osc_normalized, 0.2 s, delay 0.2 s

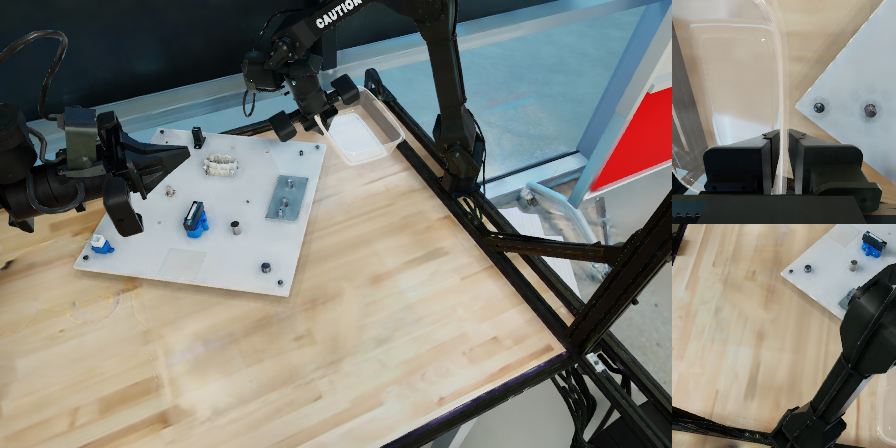R 186 -244 56, -31 -14 -94, 95 0 -32, 6. Camera 513 516 711, -28 -59 -76, -91 42 0

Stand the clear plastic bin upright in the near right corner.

[-0.008, 0.005, 0.008, 0.004, 0.004, -0.002, 1.00]
